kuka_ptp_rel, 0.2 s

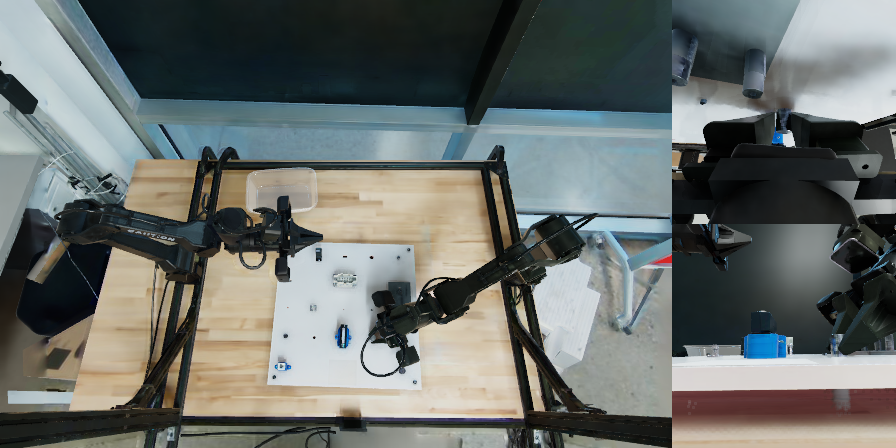R joints 24 104 48 11 3 3, 405 169 41, 66 24 -71, -33 94 0, 16. Camera 500 314 1046, 0 -42 -91, -100 1 0

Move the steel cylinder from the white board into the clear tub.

PTP_REL {A1 -0.02, A2 -1.21, A3 0.90, A4 -2.33, A5 -0.05, A6 0.01}
GRIP(0.0)
